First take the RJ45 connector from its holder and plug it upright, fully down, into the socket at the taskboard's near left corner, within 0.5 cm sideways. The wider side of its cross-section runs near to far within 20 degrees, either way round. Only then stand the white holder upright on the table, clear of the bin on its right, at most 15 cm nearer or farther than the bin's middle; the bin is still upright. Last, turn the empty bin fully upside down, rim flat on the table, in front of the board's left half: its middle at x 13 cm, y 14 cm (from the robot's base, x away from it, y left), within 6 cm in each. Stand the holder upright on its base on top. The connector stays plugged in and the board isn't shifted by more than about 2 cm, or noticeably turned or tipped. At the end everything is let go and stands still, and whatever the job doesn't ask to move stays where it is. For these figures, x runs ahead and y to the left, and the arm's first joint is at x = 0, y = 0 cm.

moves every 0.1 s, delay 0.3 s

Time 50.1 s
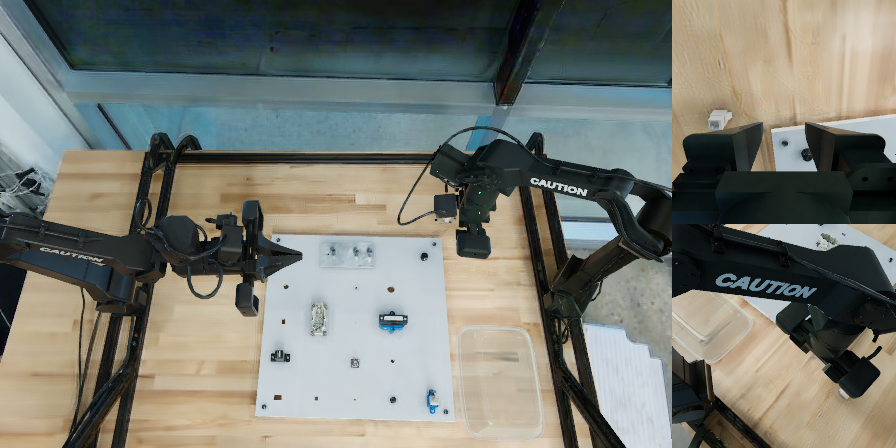C564 R569736361497600491491490401040

R494505517
R495506517
R496505513
R496504510501500500500
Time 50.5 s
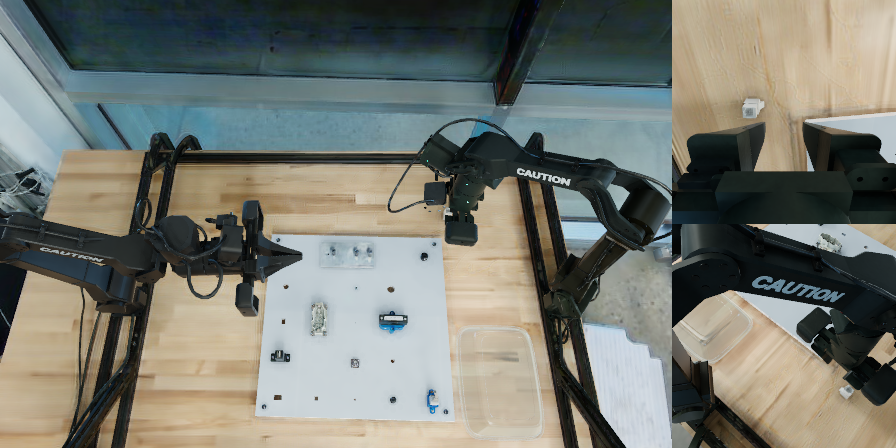C564 R566739371498600499490499401037

R497502508
R498502507
R498502506
R498502506
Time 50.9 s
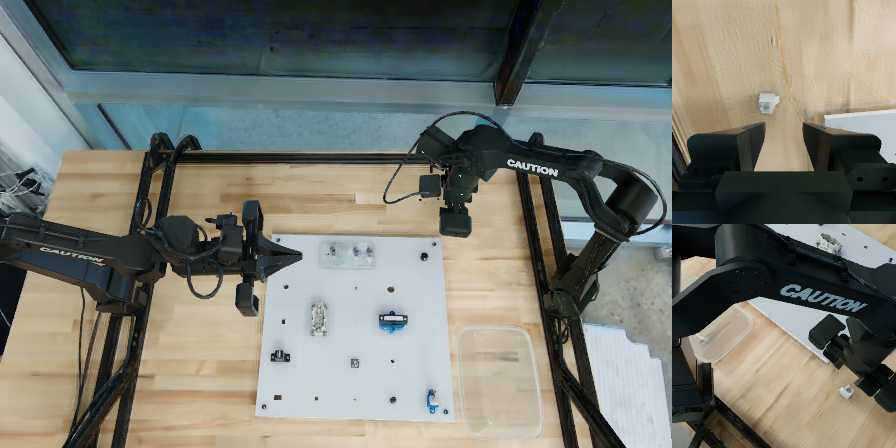C564 R564740376498600499490499401037

R498502506
R498502506
R499502503
hold
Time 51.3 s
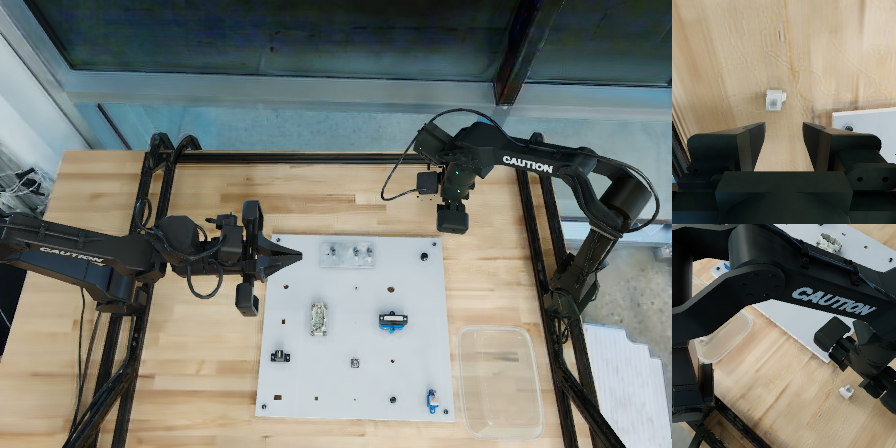C564 R564741378498600499490499401037

hold
hold
hold
hold
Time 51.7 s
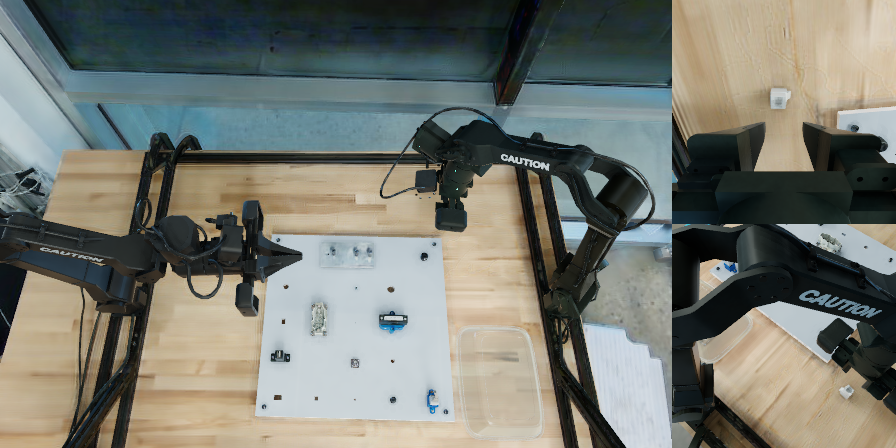C564 R563742380498600499490499401037

R507507501501501499500
R515515502501503500500
R512516502
R504512501
R499506500
R500505499
R500503500
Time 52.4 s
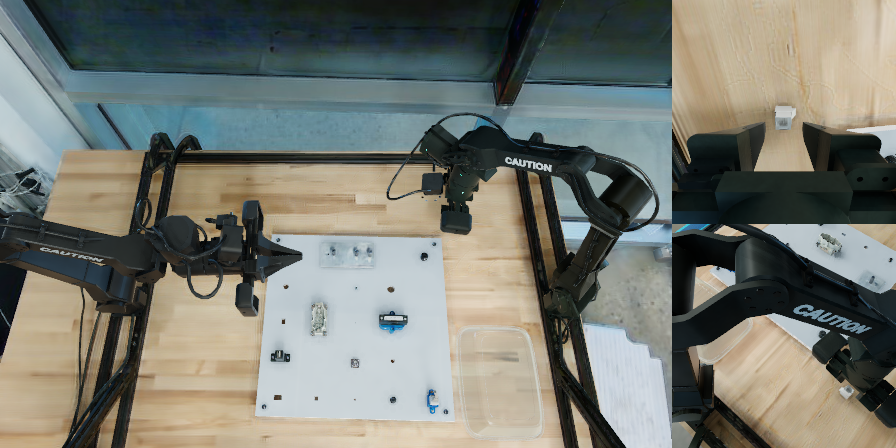C564 R567747380499600501487501401037

R500502500
R500501500500500500463
R500501500500500500463
R500500500500500500475
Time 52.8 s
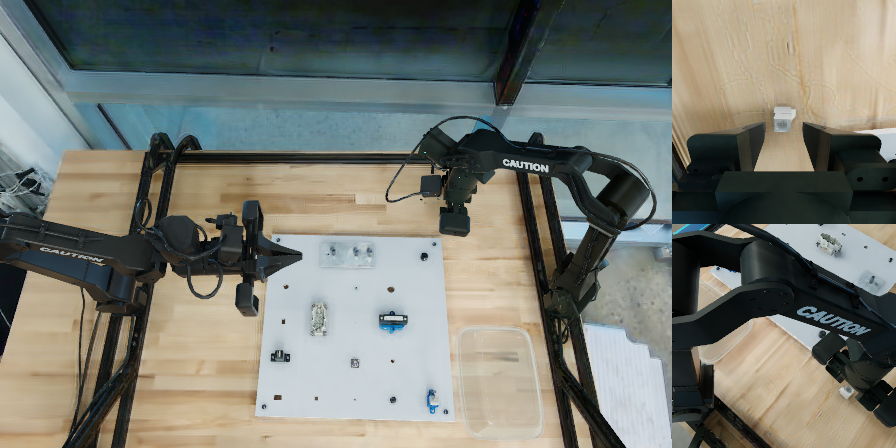C564 R567748380499600501487501401037

R500500499499500500485
R500500500500500500485
R500500500500501500485
R501497499
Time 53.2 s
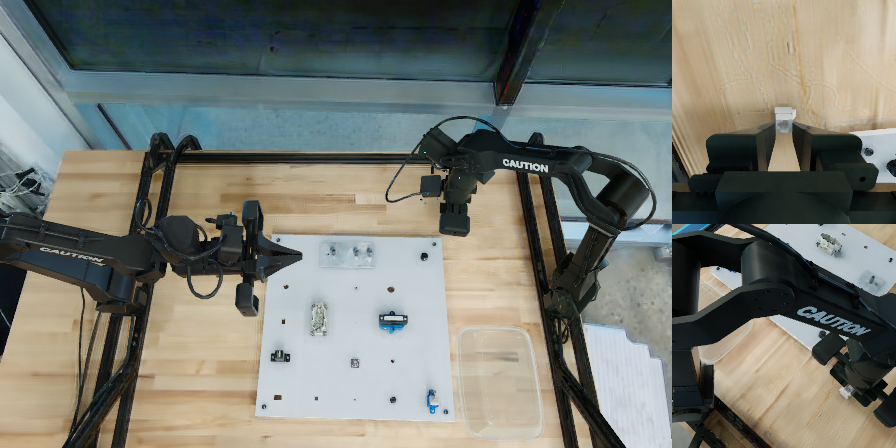C564 R567748380498600501487501401016

R500493500
R500480501
R499469500
R499478501
R500493500
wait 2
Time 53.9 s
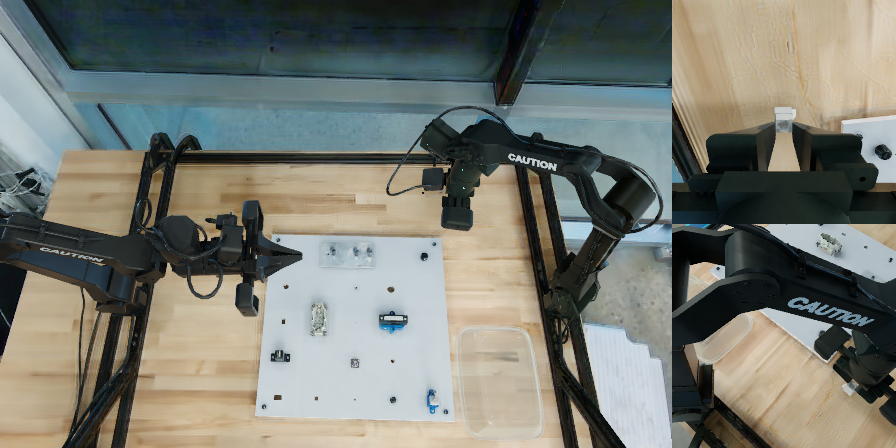C564 R567741380499600500487500401016

hold
R501478494
R503455488
R505463476
R506483467
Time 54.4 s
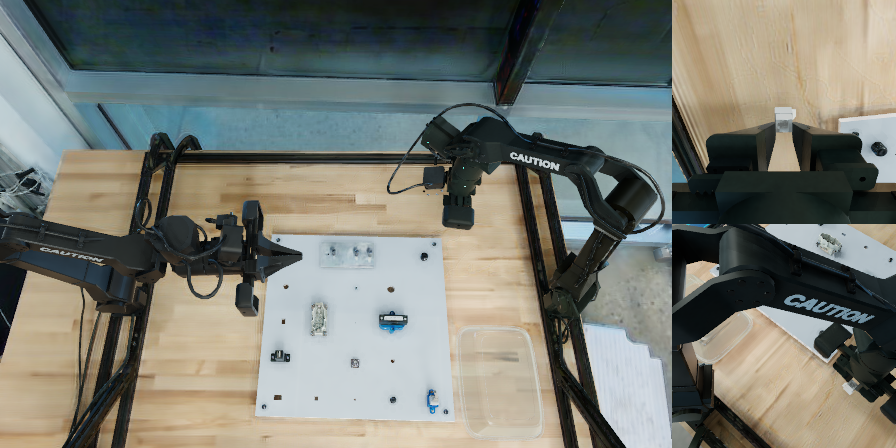C564 R567739380498600501487501401016

R506495464
R504496477
R505498476
R506499470
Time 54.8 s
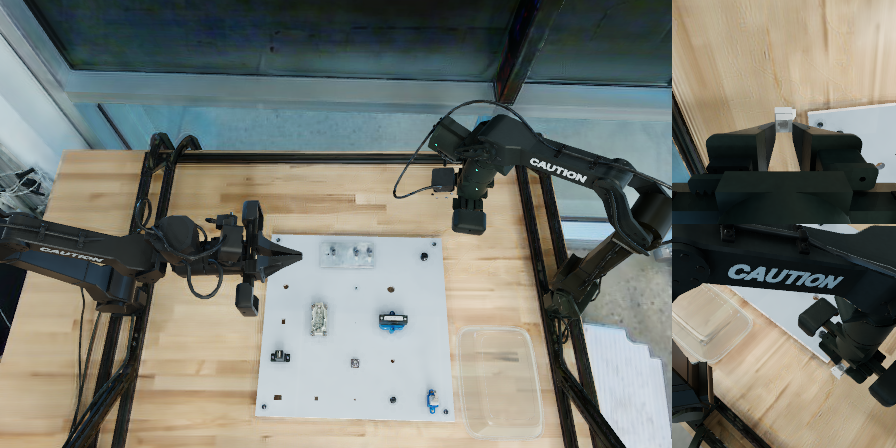C564 R569727370499600500487500401016

R507500463
R505501475
R505500476
R506500470
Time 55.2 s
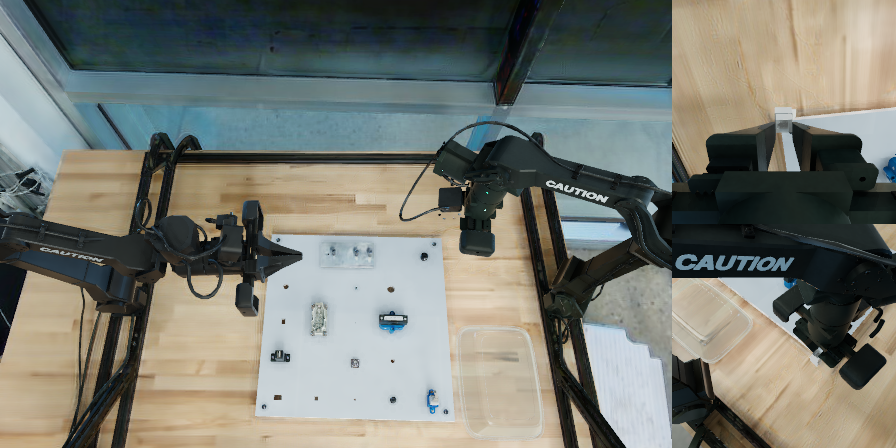C564 R571726358499600501487501401016

R507500463
R505500475
R505500475
R507500470
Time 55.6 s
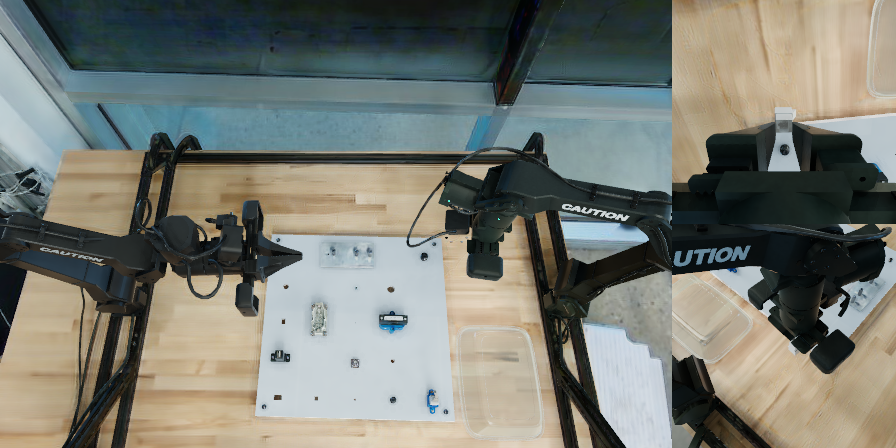C564 R573727347499600501487501401016

R507501463
R505500475
R505500475499500500490
R506500470
